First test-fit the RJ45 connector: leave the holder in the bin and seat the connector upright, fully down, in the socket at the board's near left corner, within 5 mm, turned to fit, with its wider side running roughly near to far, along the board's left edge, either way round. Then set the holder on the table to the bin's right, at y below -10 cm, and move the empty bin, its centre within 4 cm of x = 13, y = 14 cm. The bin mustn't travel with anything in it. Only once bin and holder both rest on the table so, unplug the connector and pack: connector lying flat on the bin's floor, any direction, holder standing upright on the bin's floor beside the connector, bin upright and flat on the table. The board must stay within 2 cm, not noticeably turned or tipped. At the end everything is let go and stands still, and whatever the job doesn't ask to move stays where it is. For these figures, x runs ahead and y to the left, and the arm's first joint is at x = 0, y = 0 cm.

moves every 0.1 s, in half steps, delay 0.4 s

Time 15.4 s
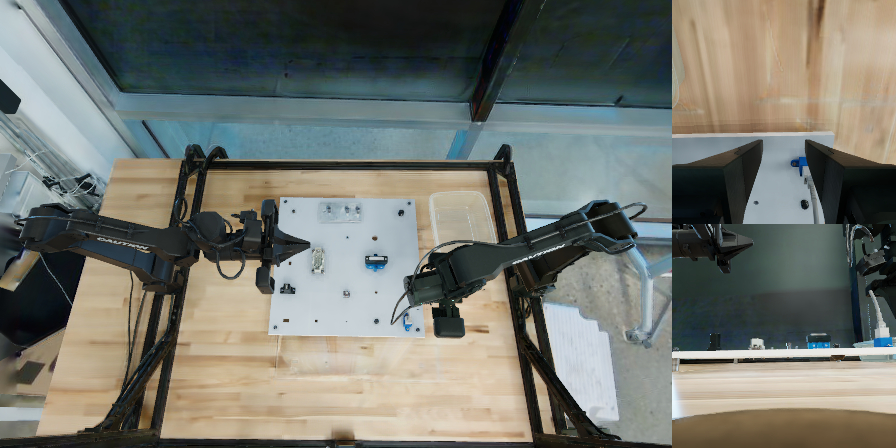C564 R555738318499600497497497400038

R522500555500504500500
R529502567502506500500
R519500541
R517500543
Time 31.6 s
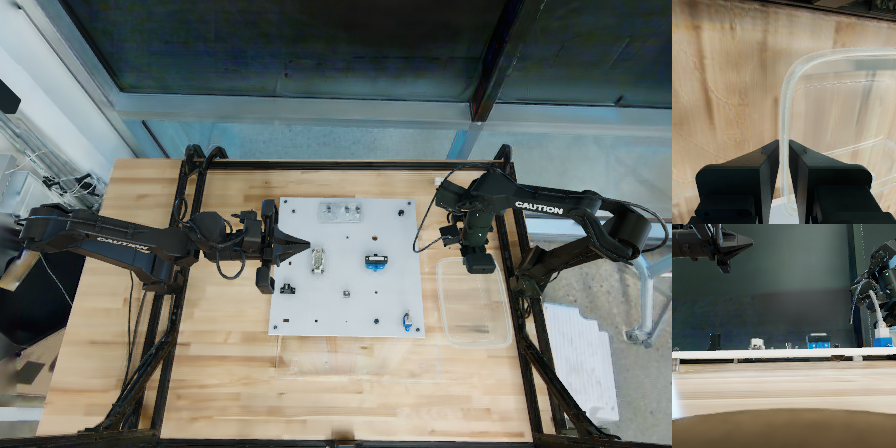C564 R576745343499594465502465406006

R505508464
R504506472
R503506477
R503504483
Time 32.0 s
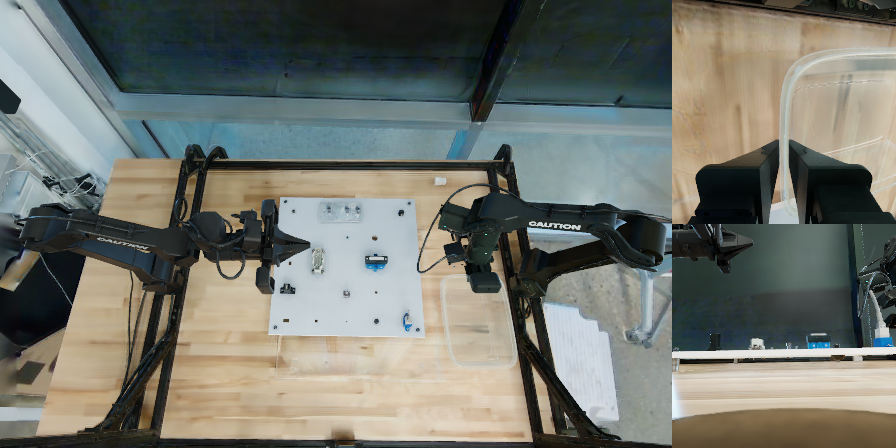C564 R578745333499594465501465406006

R500506490
R500508492
R500510492
R502510491
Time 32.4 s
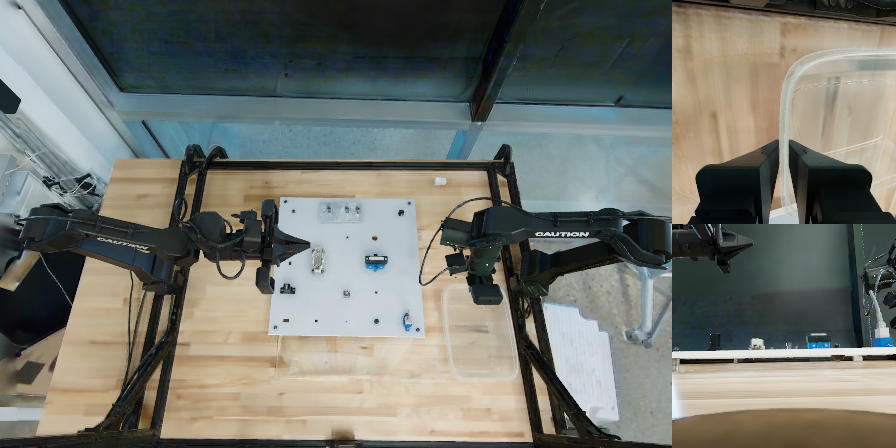C564 R578747327499594465500465406006

R501510494
R501508496
R501504496498502500527
R502504498500502500527
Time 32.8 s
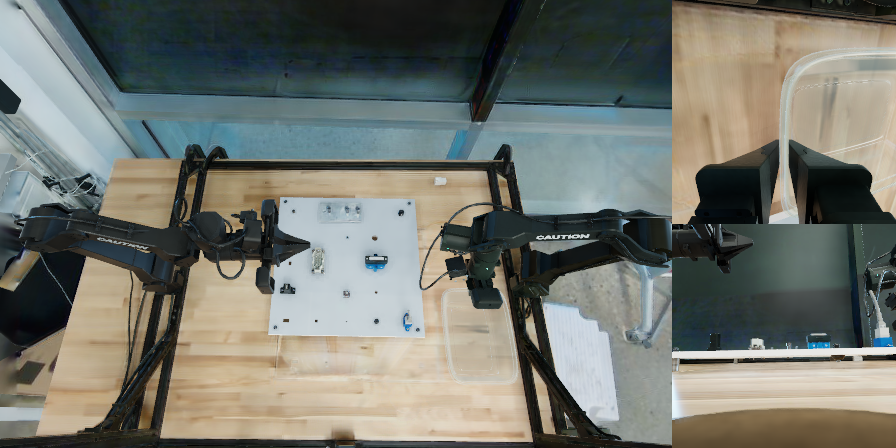C564 R578748326499594465500465406006

R502502500500500500521
hold
hold
hold
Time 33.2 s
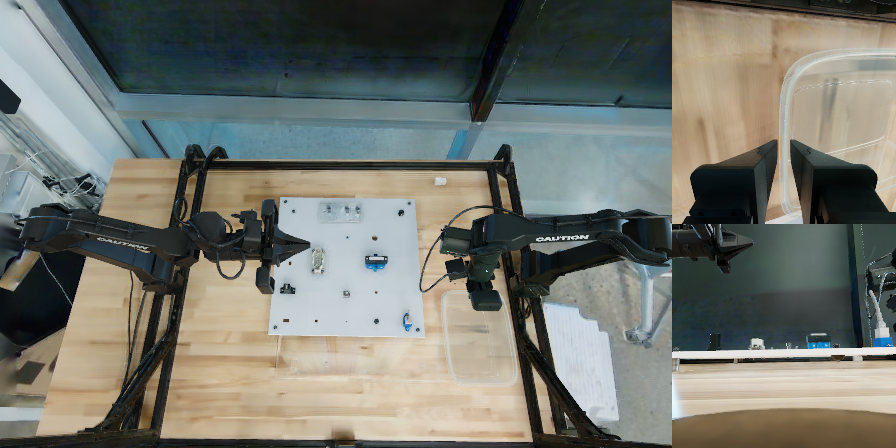C564 R578749325499593464499464407020

hold
R499482506
R501466514
R499450535503500505500
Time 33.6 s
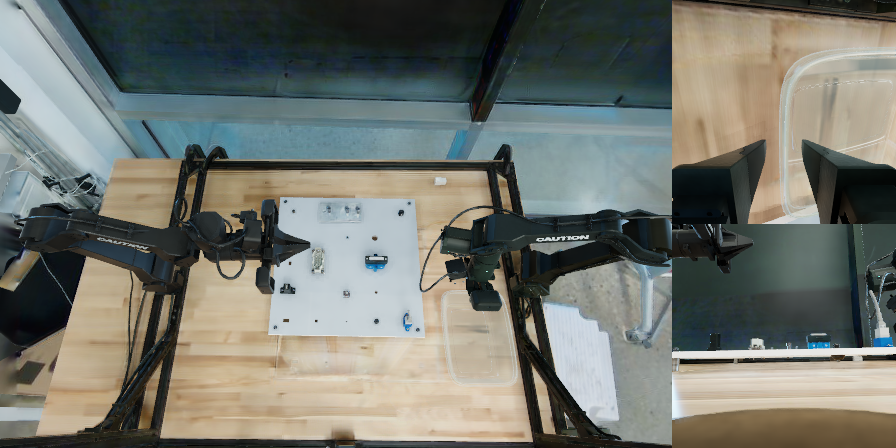C564 R578750325499593464499464407032

R497442552504502509500
R489460566507502513500
R487484572508502517500
R485496575510502520500
R490498551507502513500
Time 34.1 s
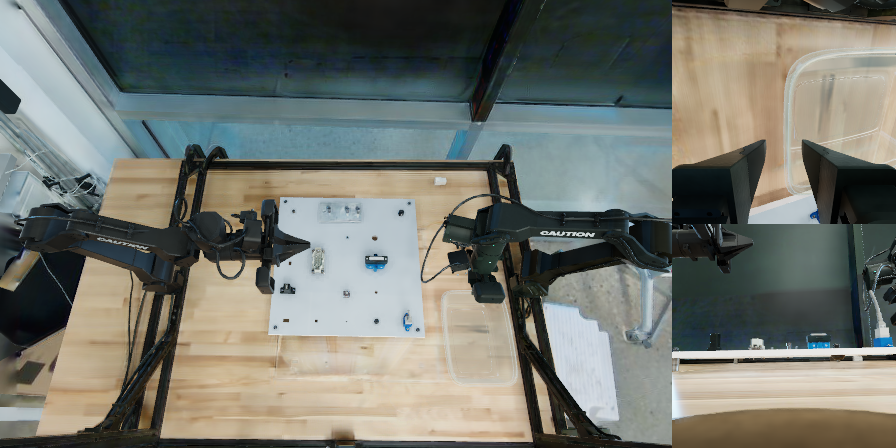C564 R578742329497594465499465406032

R488498550507502513500
R485498563508504517500
R483496575510504520500
R488498550507502513500
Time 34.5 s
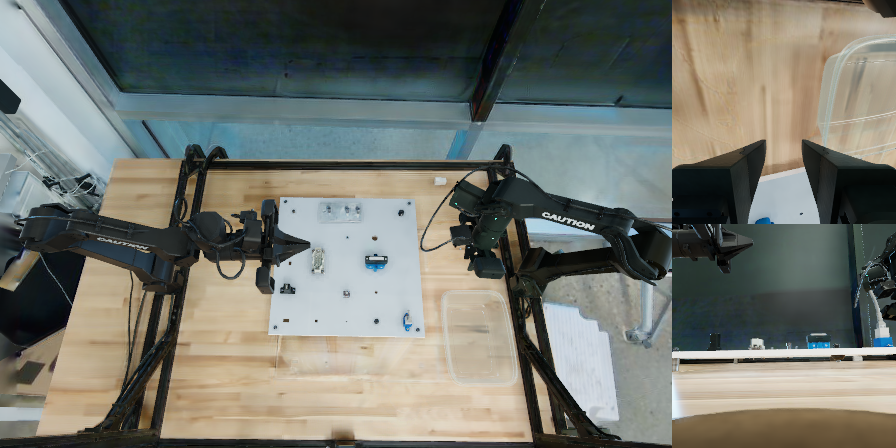C564 R576739343485594470502470405032

R490500551507502513500
R491502563508502517500
R492502575510502520500
R494500548507502513500
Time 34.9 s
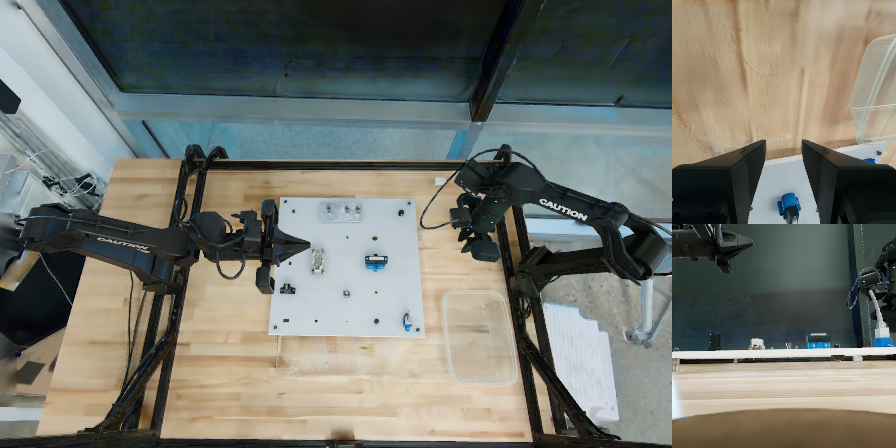C564 R573738355475594476502476403032

R496504550505502513500
R497510562507502515500
R498510576510504518500
R497508546506502511500
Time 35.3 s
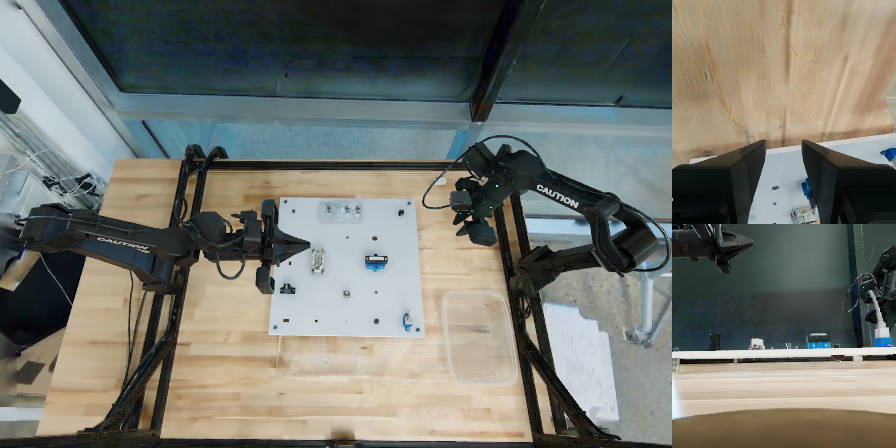C564 R572739366464592481503481402032

R501510545505502513500
R504516558508502517500
R508518574510502518500
R507520572510502518500
